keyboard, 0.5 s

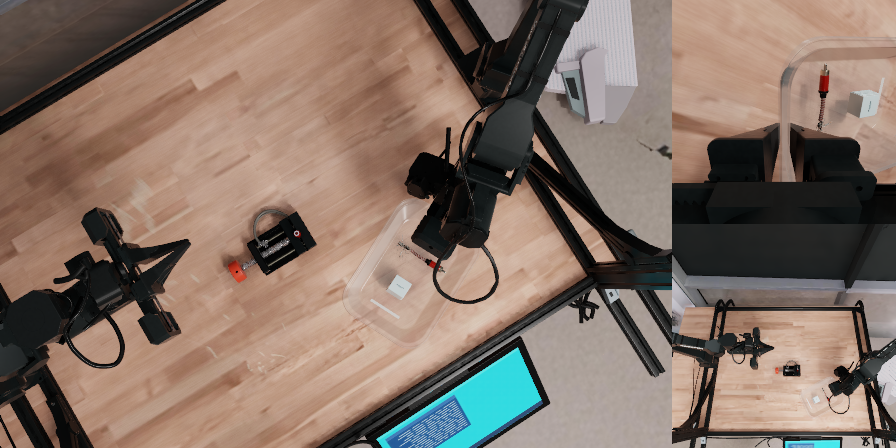R 168 1110 98, -19 93 -32, -50 -37 -78, 6. Camera 1180, 0 100 8, 100 0 0

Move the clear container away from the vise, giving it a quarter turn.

> d38 f2 s55 e13 x6
